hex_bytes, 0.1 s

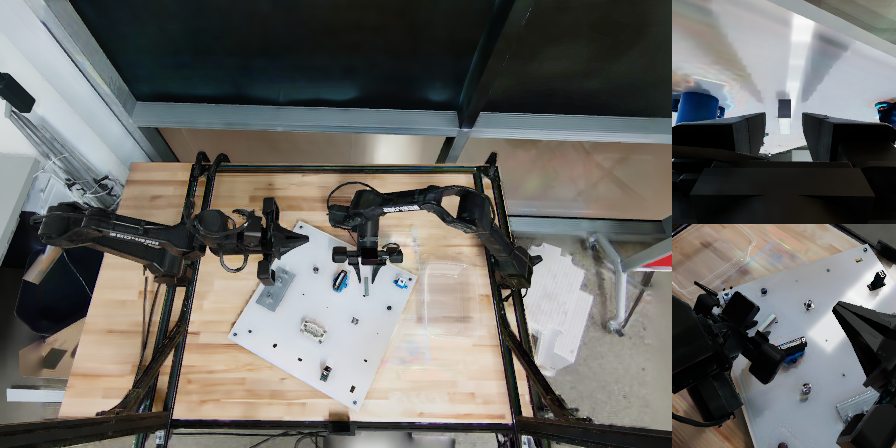R 80 989 289, -1 69 -73, 100 1 -1, 29. Camera 1037, 0 91 42, 100 0 0

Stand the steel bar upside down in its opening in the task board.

81980C81E7ED7FC8019E3
